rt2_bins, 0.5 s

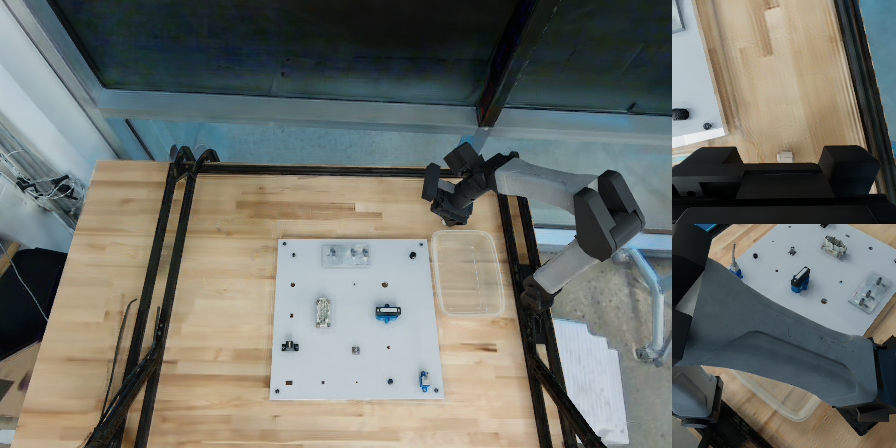R 179 -220 25, 32 -5 -95, -21 -98 -2, 36. Camera 499 298 1039, -1 -44 -90, -100 -1 2

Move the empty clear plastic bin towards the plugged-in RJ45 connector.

0 123 134 145 135 131 128 113
